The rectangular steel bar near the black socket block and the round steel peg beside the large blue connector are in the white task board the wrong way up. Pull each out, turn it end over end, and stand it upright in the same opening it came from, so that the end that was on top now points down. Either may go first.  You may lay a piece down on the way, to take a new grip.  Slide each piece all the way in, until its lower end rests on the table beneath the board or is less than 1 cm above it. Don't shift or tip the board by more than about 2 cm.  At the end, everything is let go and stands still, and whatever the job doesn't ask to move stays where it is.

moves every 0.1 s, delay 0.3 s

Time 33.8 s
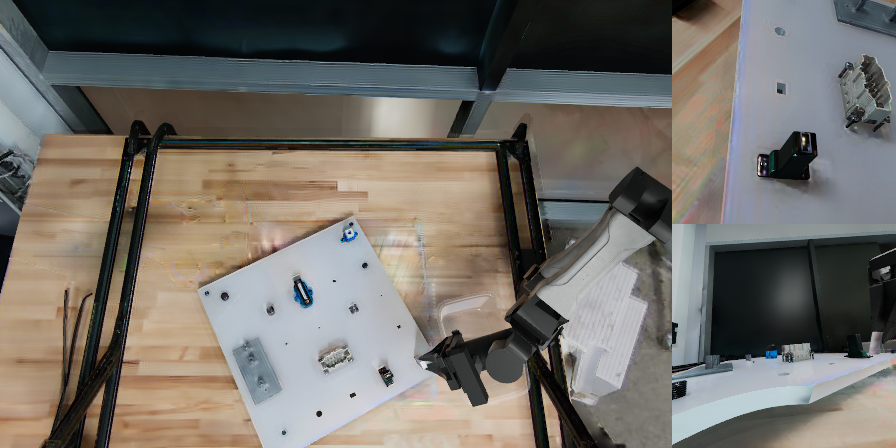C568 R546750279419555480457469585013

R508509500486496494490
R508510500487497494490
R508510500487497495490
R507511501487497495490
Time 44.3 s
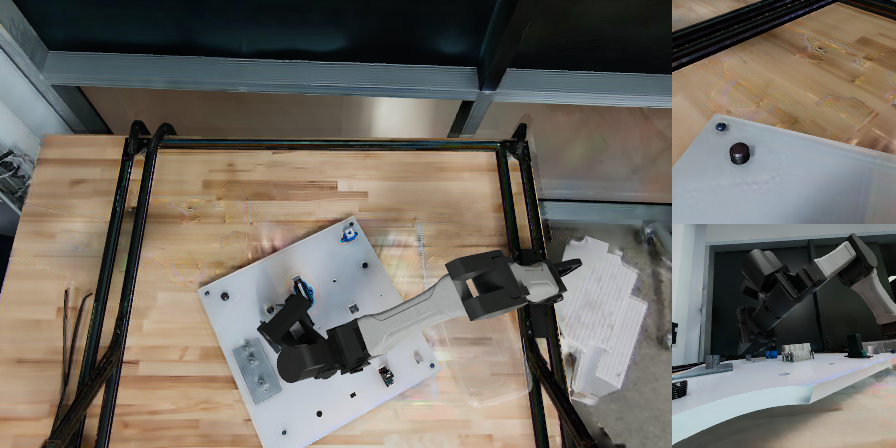C568 R471753304431537562567502574042

R500508506503503499500
R500508506502503499500
R500508506502503499500
R499506504
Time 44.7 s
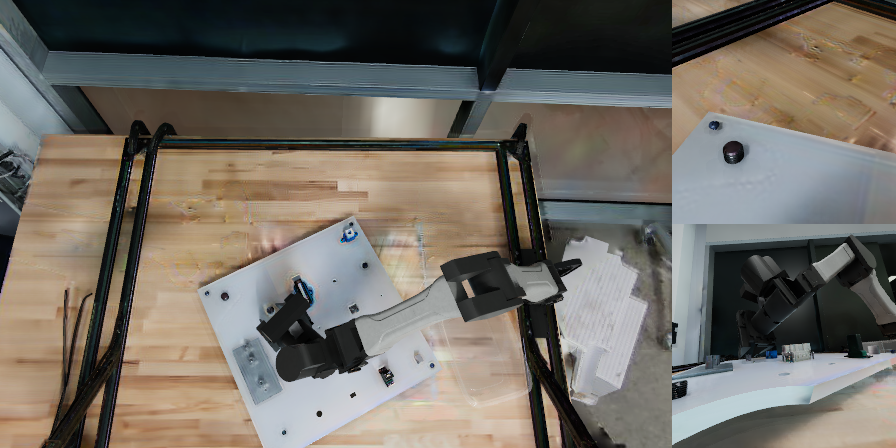C568 R471754305432536563568501573042

R498501503
R498497501
R498498501
R498498500
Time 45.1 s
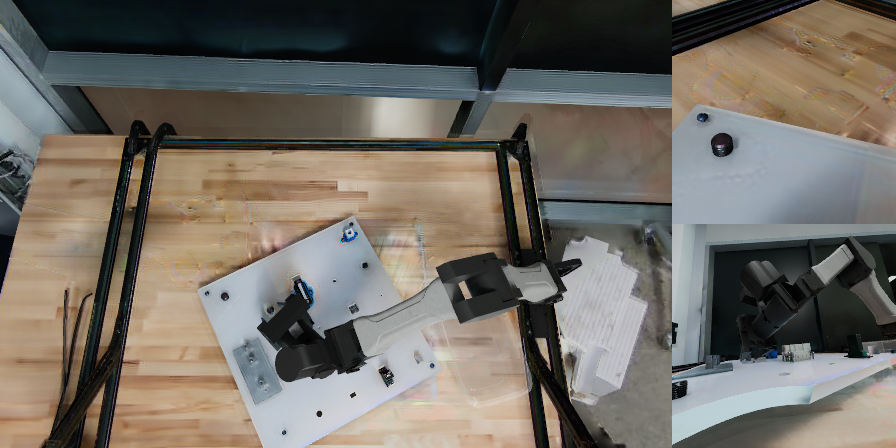C568 R472757306433536565569499572042

R498498499
R498498498
R499498498
R500499499
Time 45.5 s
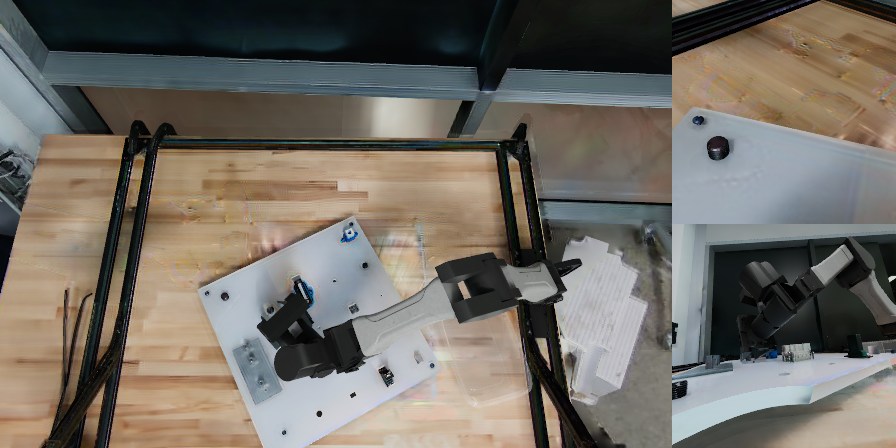C568 R471756307434535566570498571042

R500499499
hold
R500500499500499500460
R500500499500499500460
R500500499500499500474
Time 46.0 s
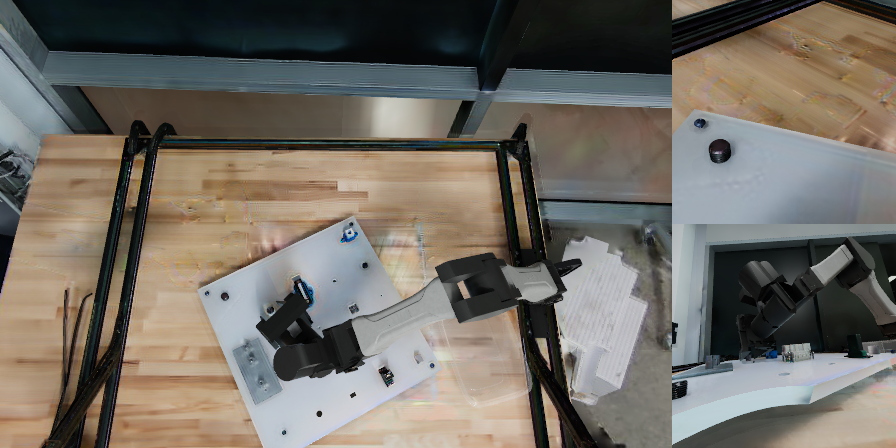C568 R471756307434535566570499571042

R500500499500499500487
R500500499500500500487
R501500499500500500487
hold
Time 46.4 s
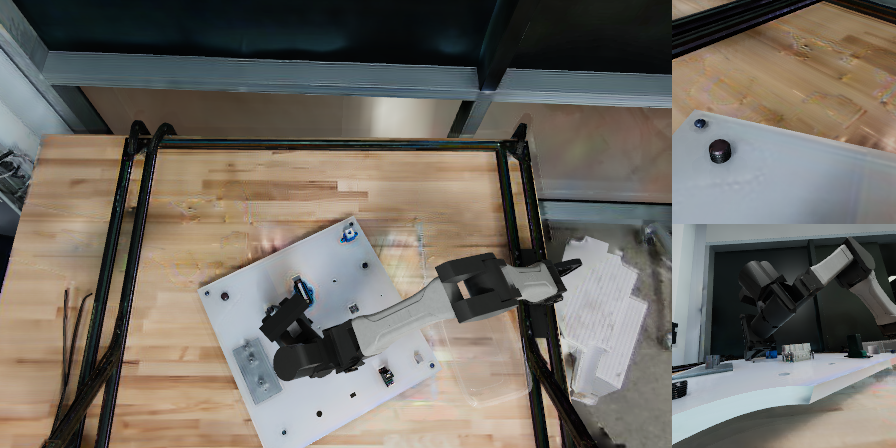C568 R471756307434535566570499571013

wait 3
R499487500499500502490
R498473499498500505490
R498466499498500506490
R498459499497500507490
R498453499497500508490
R497449499496500510490
R497449499496500510490
R497450499496500510490
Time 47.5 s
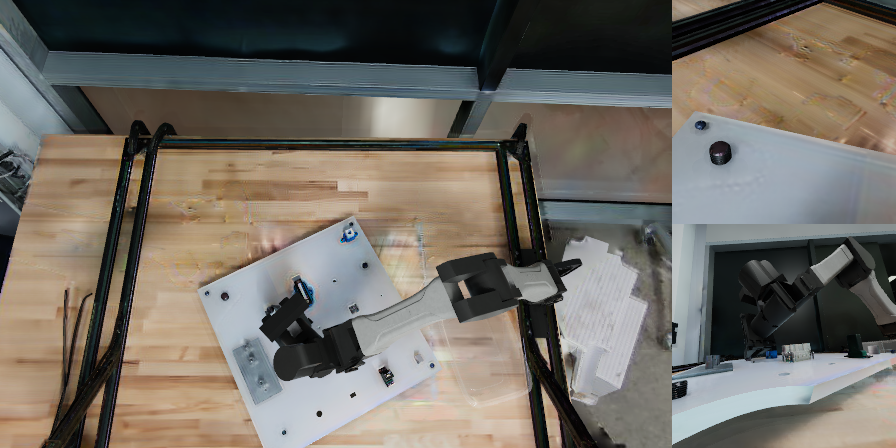C568 R471755307434535566570499571013

R497455498496500509490
R497460498496499509490
R497464498496500508490
R498467498497500507490
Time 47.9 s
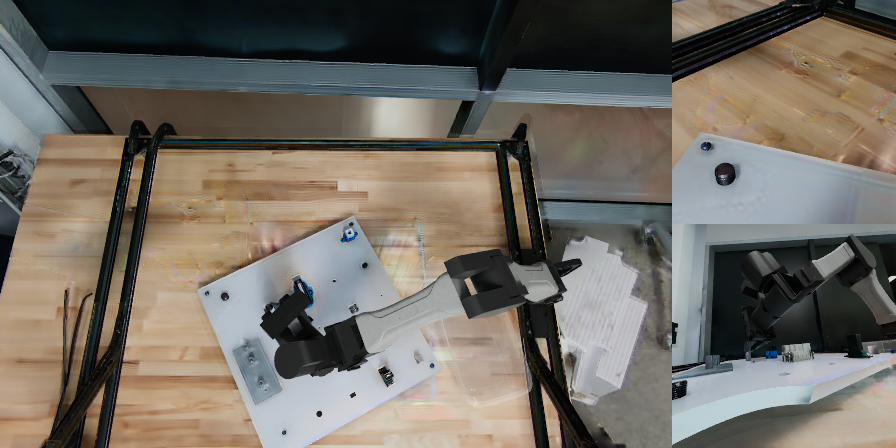C568 R471750307433534566570501571013

R499471499497500506490
R499471499498500506490
R499474499498500506490
R500482500499500504490
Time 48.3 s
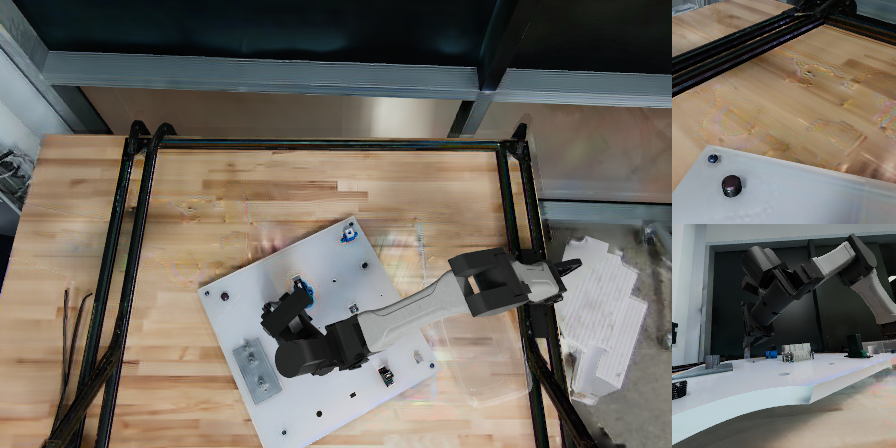C568 R470747307432533565570504571013

R500494500
R501504500
R501507501
R501507501
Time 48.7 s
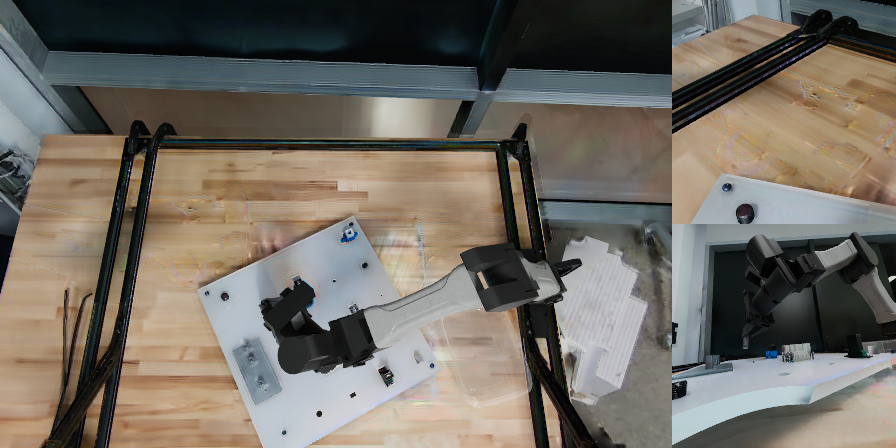C568 R469739307430530565570510571013

R501507501
R501507501
R501507501
R501507501
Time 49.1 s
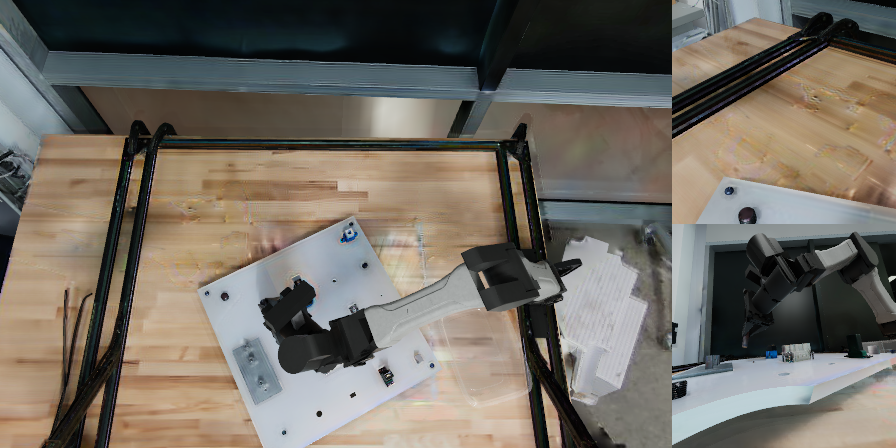C568 R469738306430529565570510571013

R501506501
R501506500
R500505500
R500505501
R500504501
R500505500
R500504500
R500504500
R500504500
R500504500
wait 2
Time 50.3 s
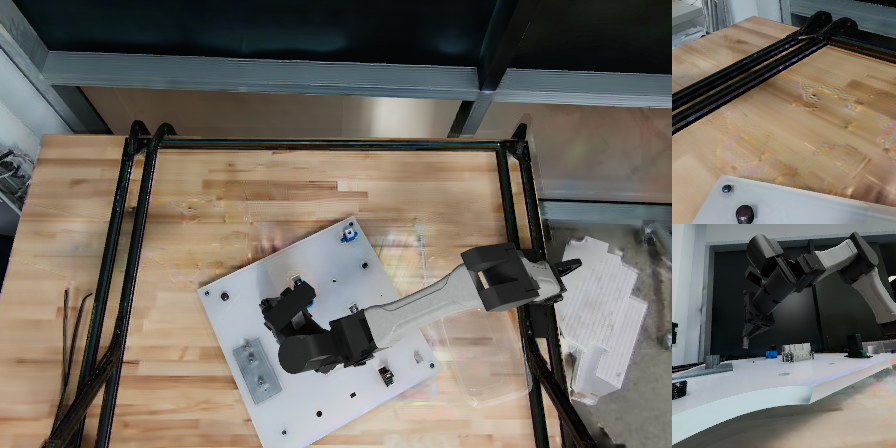C568 R469739307430530565570510571013

hold
hold
R504494499499493495490
R509490498499486491490
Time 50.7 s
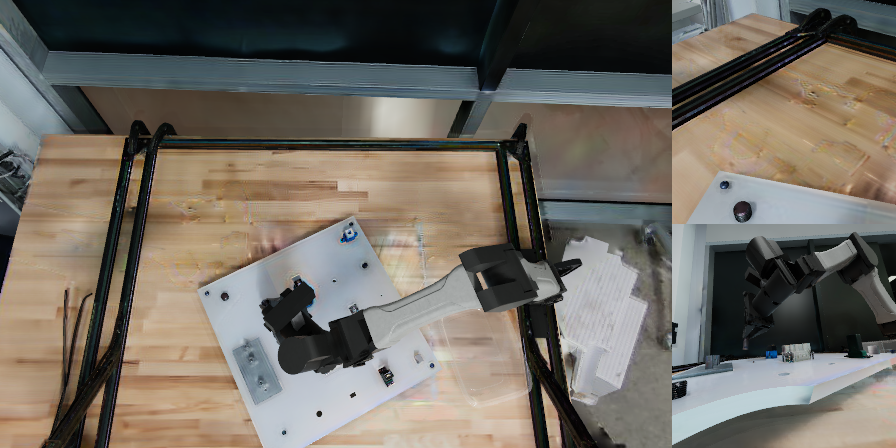C568 R470740307430530565570509571013

R513485495499479488490
R513471496497476490490
R512460495495475493490
R512459493494474494490
R515469491494473493490
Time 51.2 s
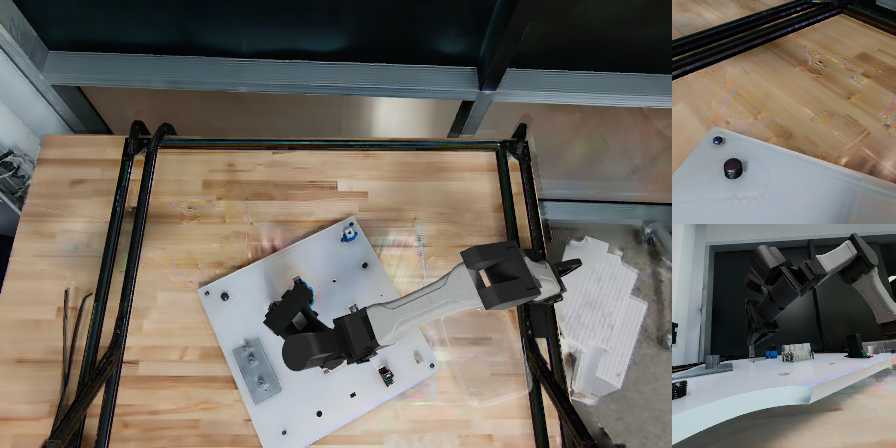C568 R474746306428540557562498579013

R518479491494472492490
R520484491494471491490
R520483491494471492490
R520480490494471493490
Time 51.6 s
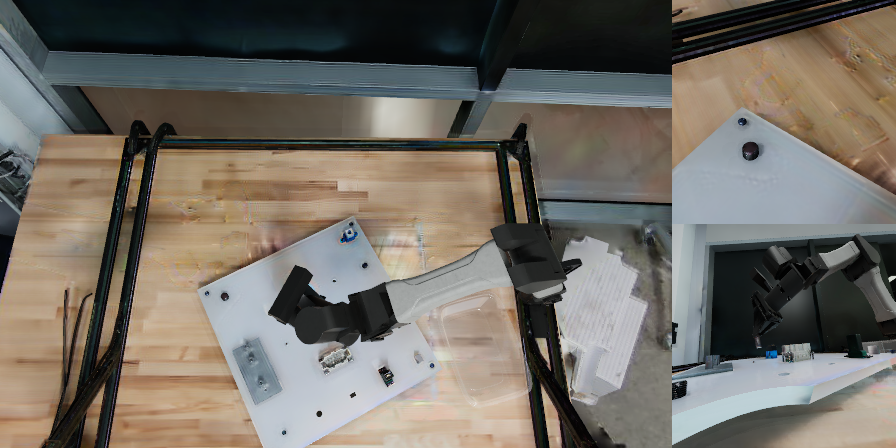C568 R478740307422550539543496590013

R520477489495470493490
R521477488495470494490
R522479491497471493490
R520478492497471495490
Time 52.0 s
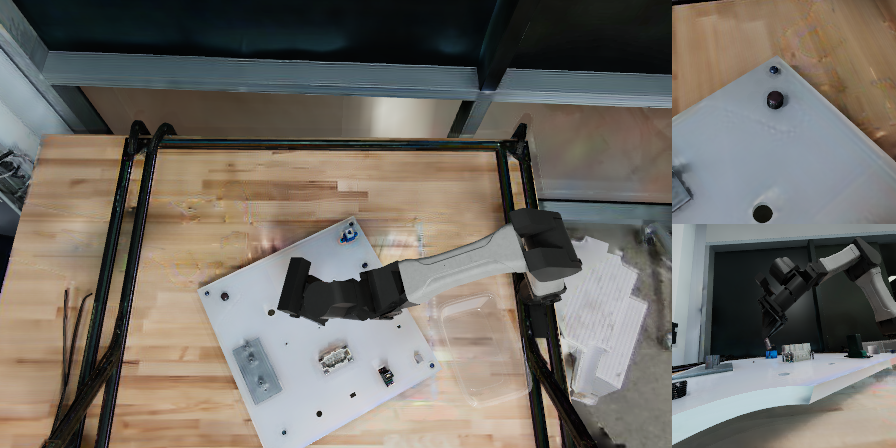C568 R484742307424561520522496597013

R520477490498471495490
R517472489498471497490
R514467489498471499490
R509461490498471501490
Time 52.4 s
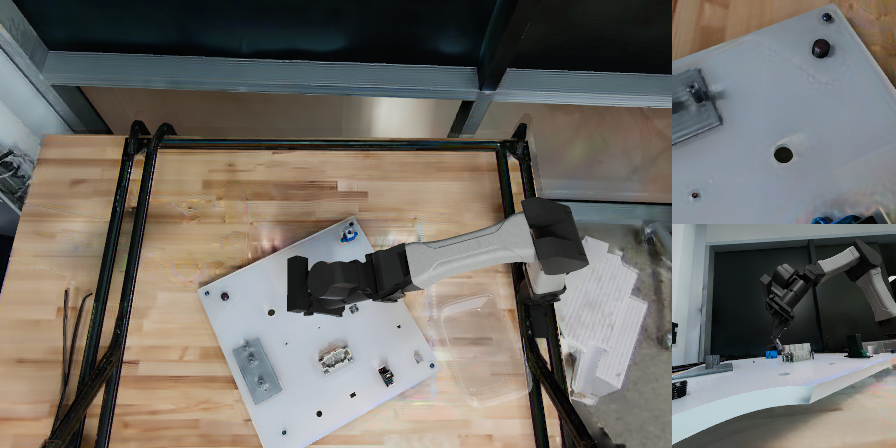C568 R491744306432573500496497600013

R507461492499471502490
R507465492500472501490
R508471493501472500490
R508476494502472500490
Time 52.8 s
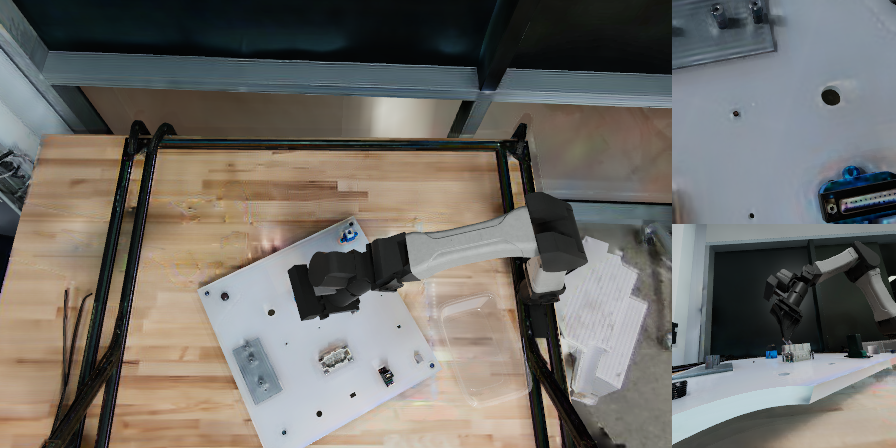C568 R501745305449584482467501595013

R508483495503473499490
R508490497505474497490
R508493497506474496490
R507493497507474497490
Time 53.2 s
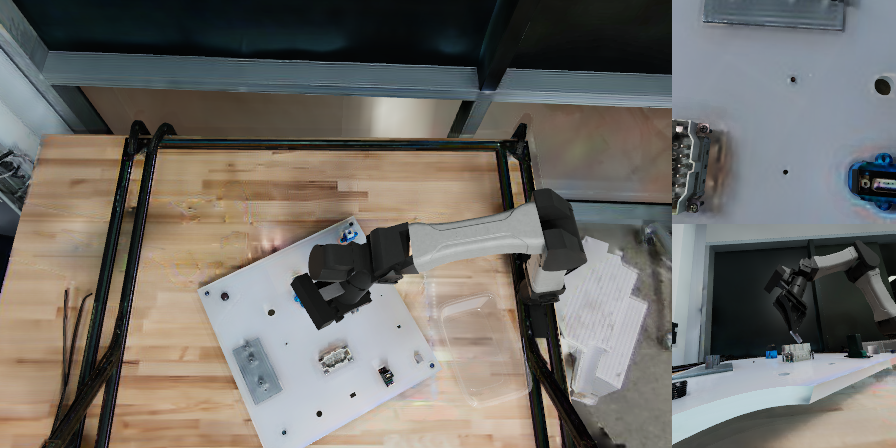C568 R507740304462588472444502583013

R507493497508475498490
R507493496509475498490
R507494496511475498490
R506496498513476498490
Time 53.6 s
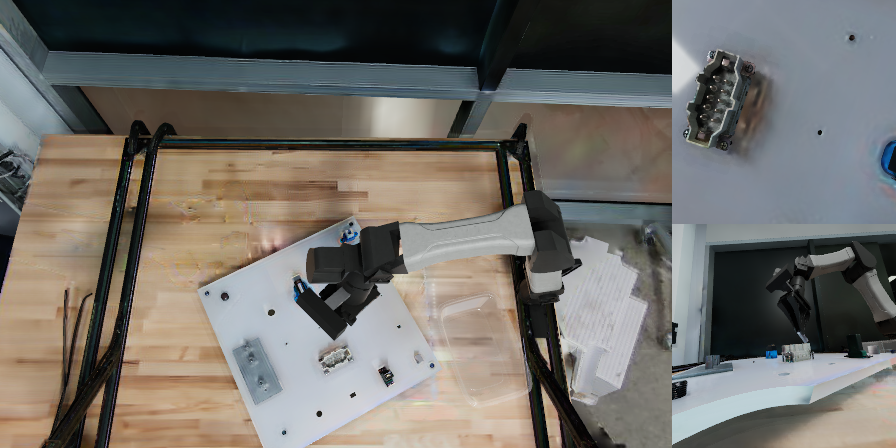C568 R513741305480594472426504568013

R507497500514477498490
R507498502515478499490
R506498503516478499490
R508500504517478499490
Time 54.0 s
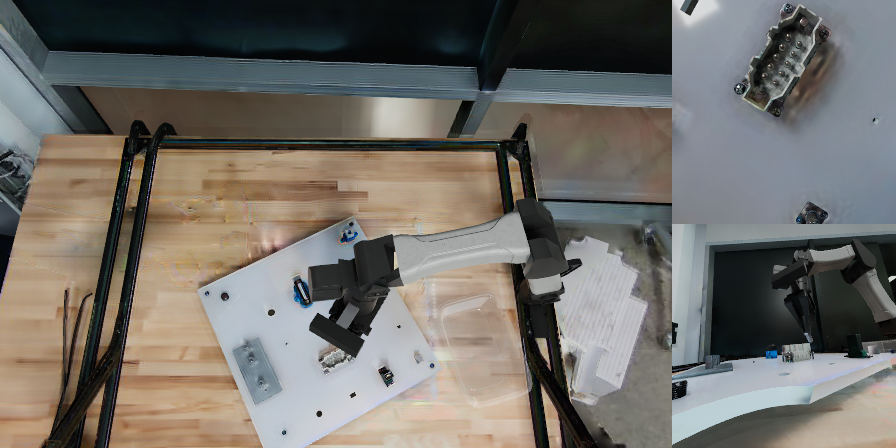C568 R519742305494598480412505548013

R511503505518479498490
R514506506519479497490
R516505507519480498490
R514506507519480499490
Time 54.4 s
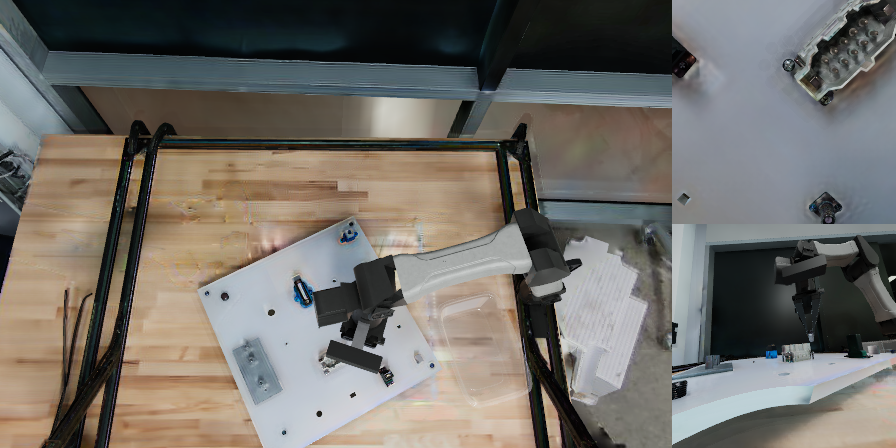C568 R521742305500600495404502528013

R511505507519480501490
R506505506517481504490
R503505505514484505490
R501501505511487505490
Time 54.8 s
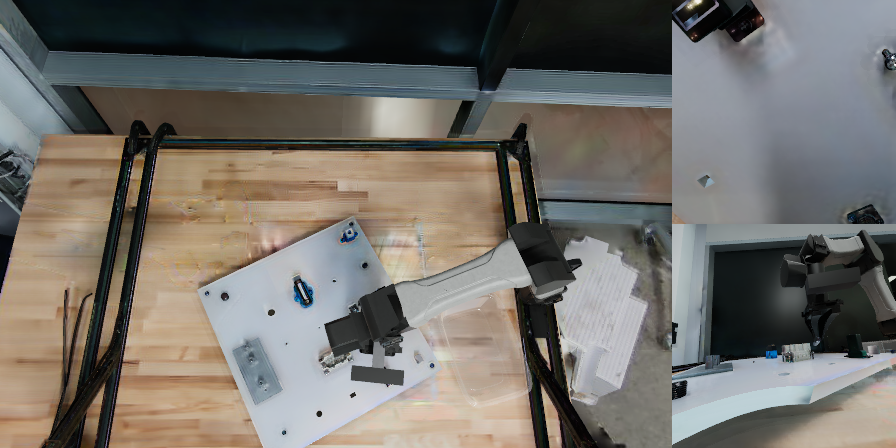C568 R526748306506599515400505507013

R498497504508490505490
R497496502505493505490
R498496500503494504490
R499496499503495504490
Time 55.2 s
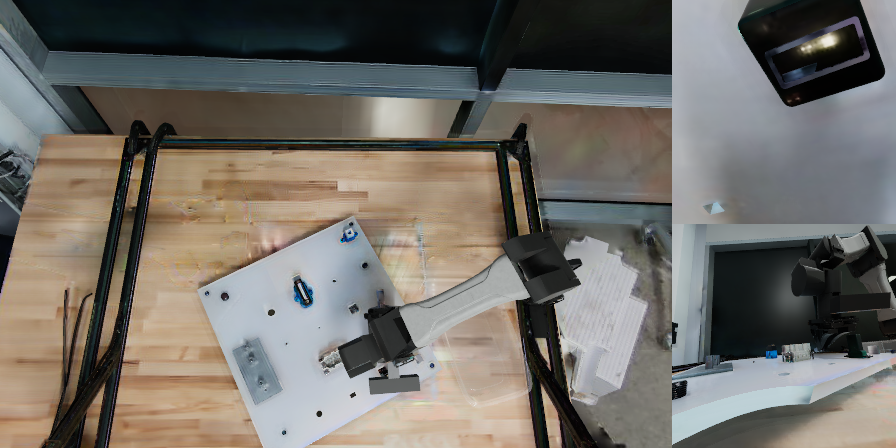C568 R528754307503596528400505493013

R500495499502496503490
R500496498501497503490
R500498498
R501500497
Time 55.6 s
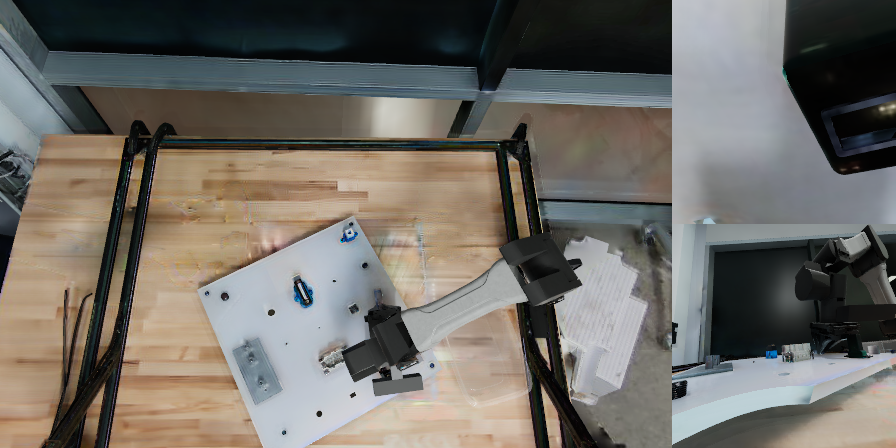C568 R527756308499594534401504486013

R501500497
R502500497
R503500496497500500490
R503500496497500500490
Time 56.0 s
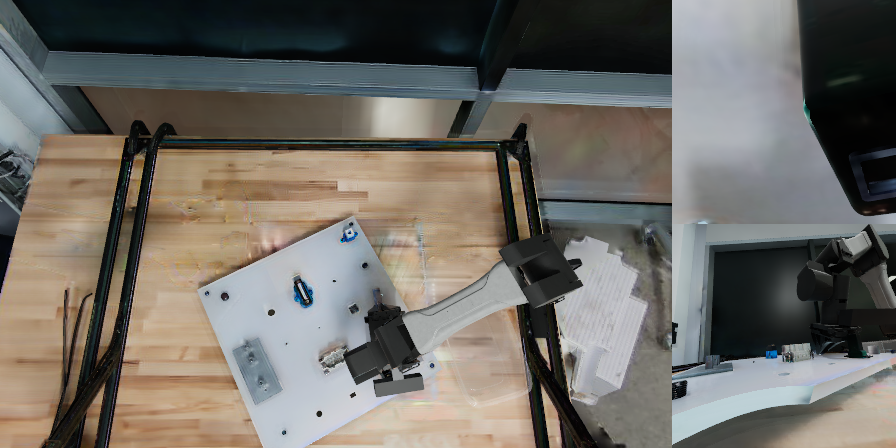C568 R526756309497593537401502485013

R503500496497500500490
R503500496497500500490
R503500496497500500490
R503500496497500500490
R503500496497500500529
R503500496497500500530
R503499496497500500526
R500499496497500500505
R499499496497500500500
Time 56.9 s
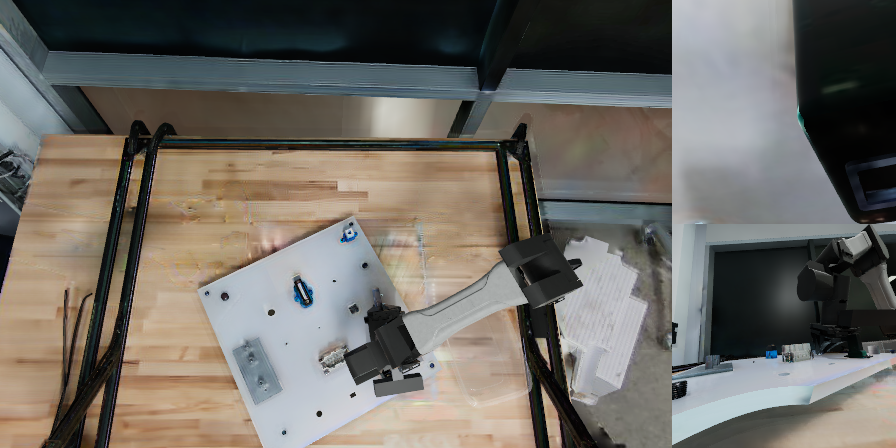C568 R526756309496593537401502484027

R499499496497500501500
R499499496497500500500
R500499496497500500500
R500499496497500500500
R499497496
R499494497
R498490498
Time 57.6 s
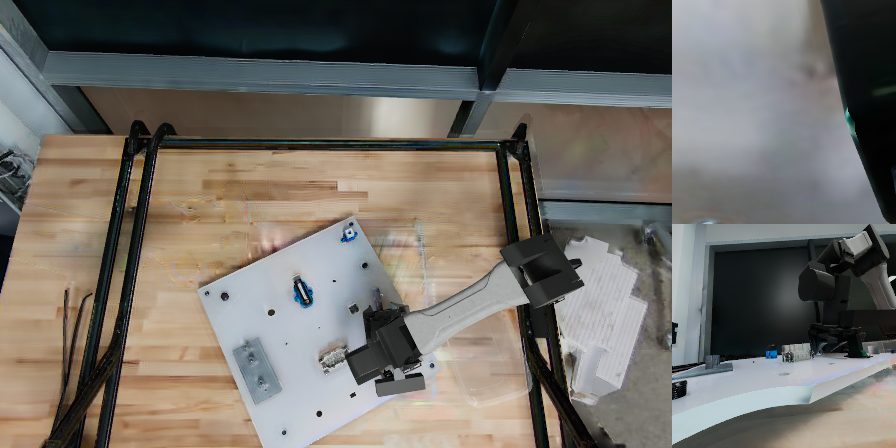C568 R527756309496593537401502484042

R497485498
R495481501494500500500
R493477505489500501500
R491475510485500501500
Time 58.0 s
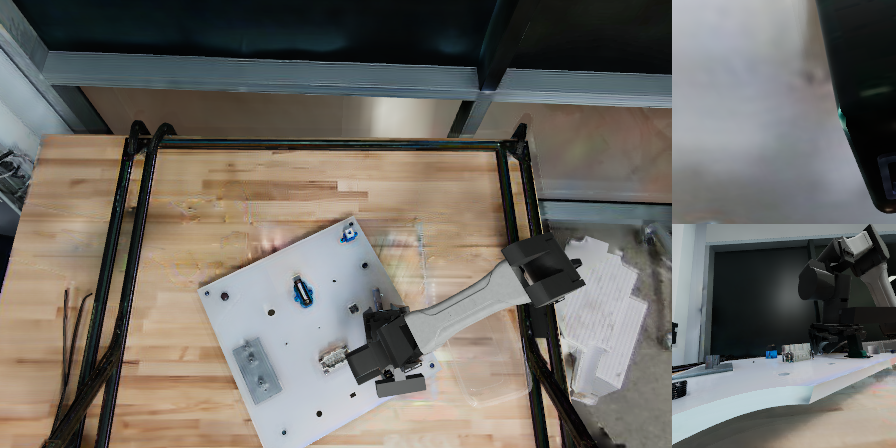C568 R527756308497594535401502484042

R491474513483500500500
R492477512481499498500
R492479510480499498500
R493483506487521501500
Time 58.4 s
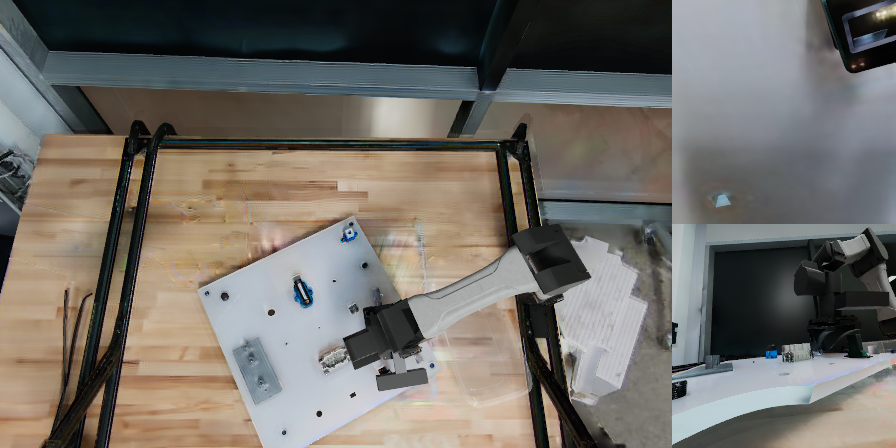C568 R527754307500597523401504484042

R494486502494543503500
R496490501499561502500
R500498503501572499500
R503504506503578496500
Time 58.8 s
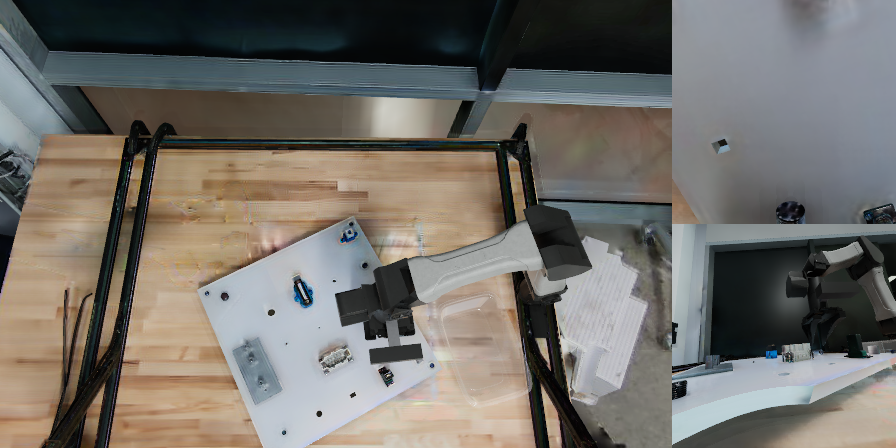C568 R527750311504600502401504489042

R504505508504581495500
R503503506504582496500
R502502505504582497500
R501502504504583497500
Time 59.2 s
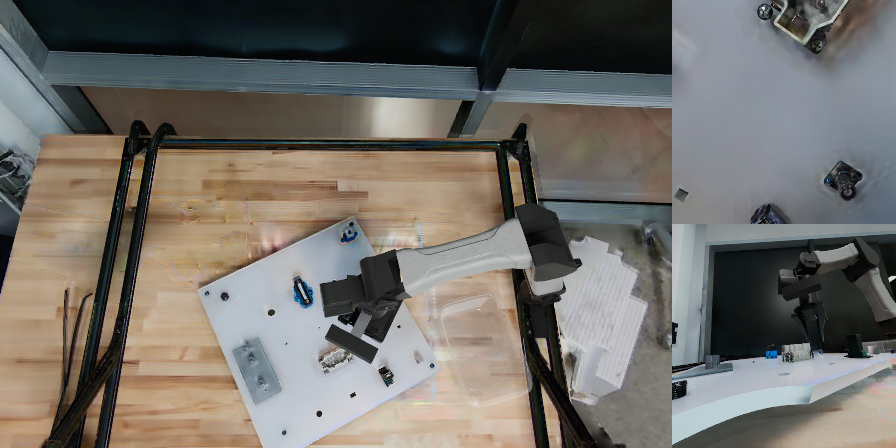C568 R526747310500600496412502547042

R500503503504583496500
R499503503504582495500
R499504503504582495500
R499504503504582495500
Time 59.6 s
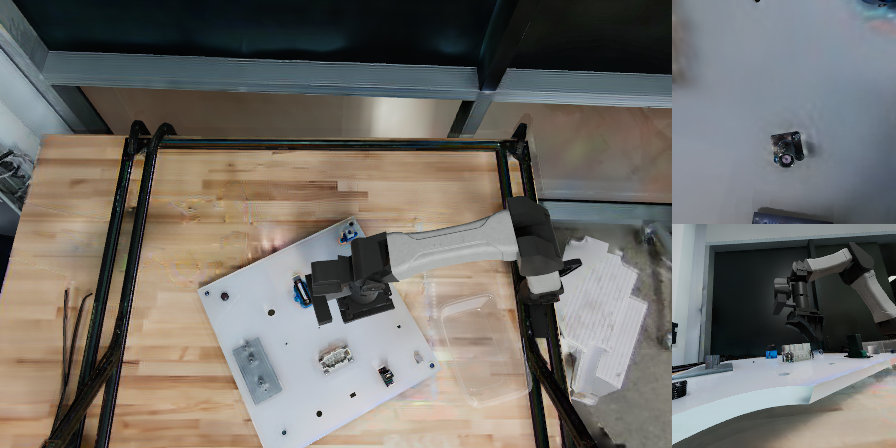C568 R530747311500600496480504598042

R502504503504582495500
R501502504504583496500
R498496505505583499500
R496491508499561497500
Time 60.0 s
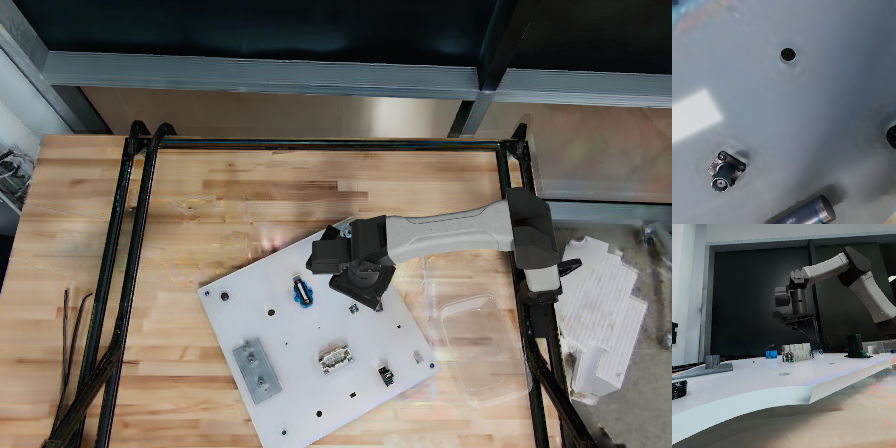C568 R531748308502600495555503583042

R496488509492538495500
R498489510487520494500
R499487508484510495500
R495487505483505496500
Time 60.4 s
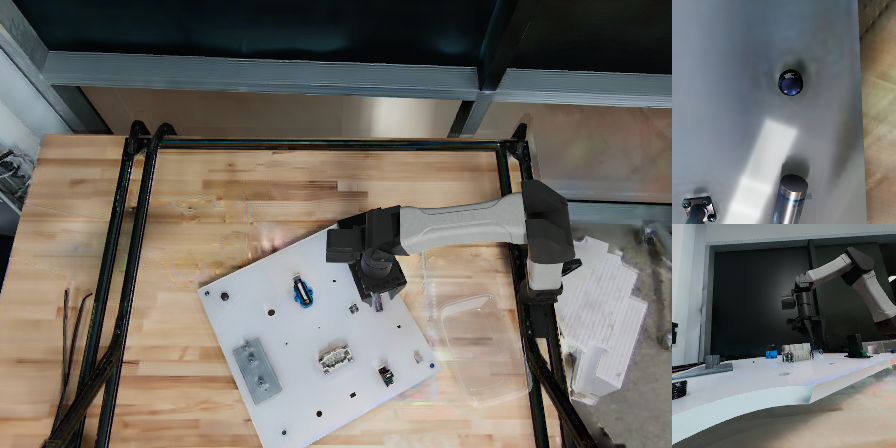C568 R531748305501600494594501533042

R495490505482502496500
R497497504488500496500
R498502504494499497500
R498503503
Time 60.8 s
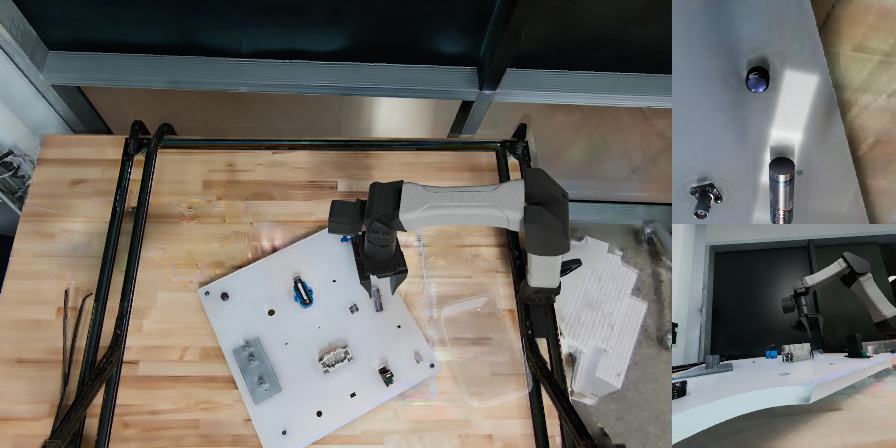C568 R531741306503596473599502516042

R498504505
R499505507503500497500
R499506507504501496500
R500506507504501497500
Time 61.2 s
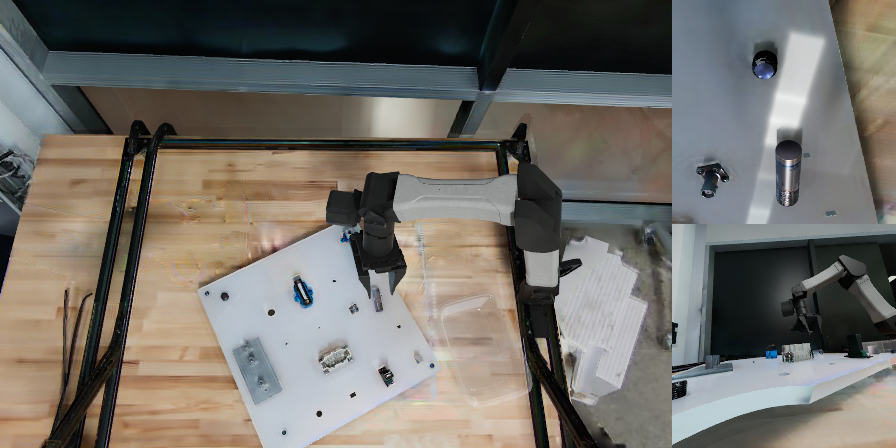C568 R530740305502593463599504517042

R500505507504501498500
R500503506503501499500
R500502504
R500501502
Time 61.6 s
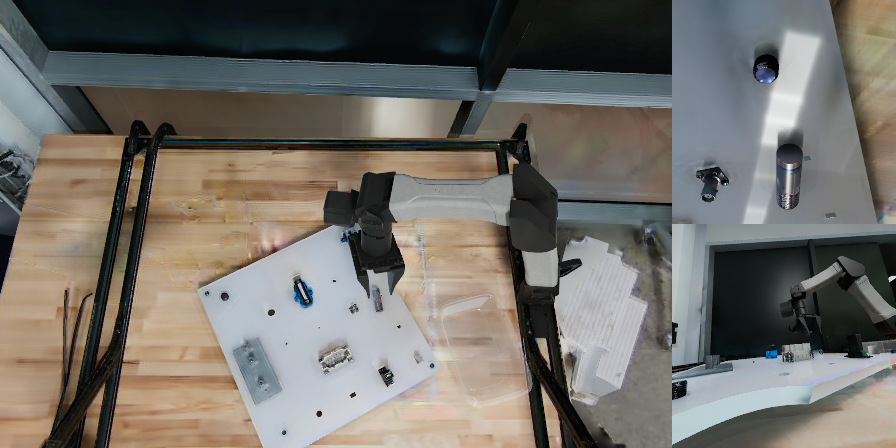C568 R530740306504593464599502517042

hold
hold
hold
R500509501
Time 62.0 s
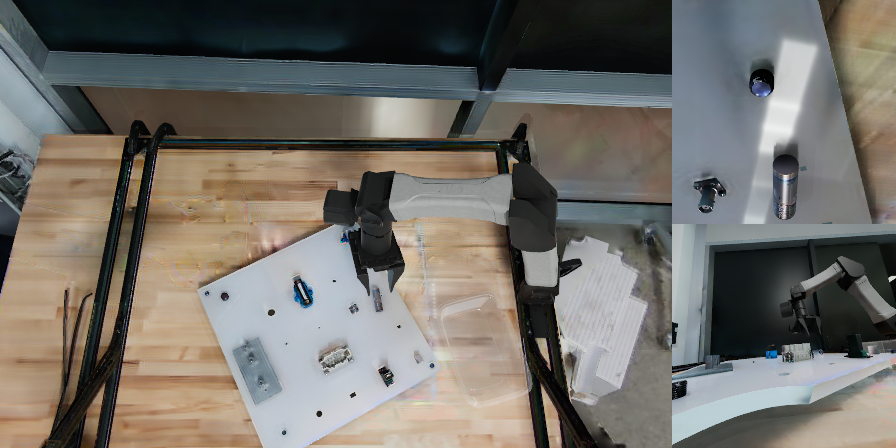C568 R530741307505594466599501517042

R499518502
R501526503
R507529502499500496500
R509524500499500496500
R508520500499500497500
R507517499
